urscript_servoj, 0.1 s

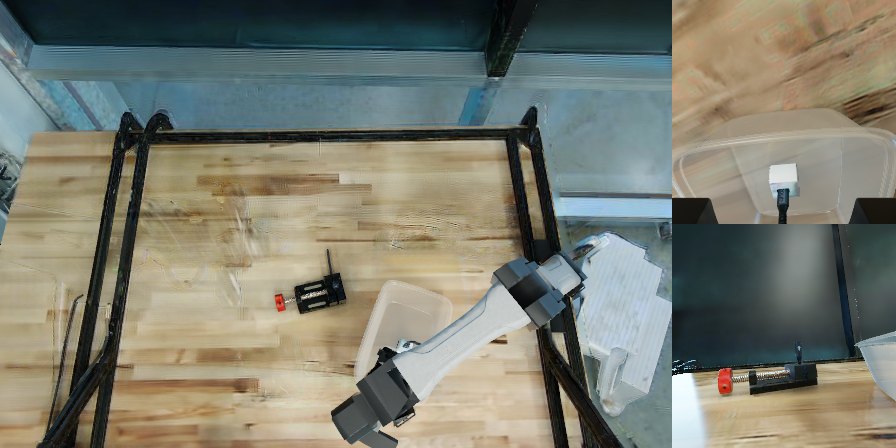R joints 33 131 115 -87 8 -29, 321 155 86, -11 -23 -97, 89 -46 1, 26. Camera 444 312 1067, 0 -40 -92, -100 1 0
servoj([0.5734, 2.2898, 2.0137, -1.5220, 0.1378, -0.5023])
rq_move(167)

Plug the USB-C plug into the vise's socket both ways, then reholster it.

servoj([0.5965, 2.2214, 2.0946, -1.5423, 0.1449, -0.4629])
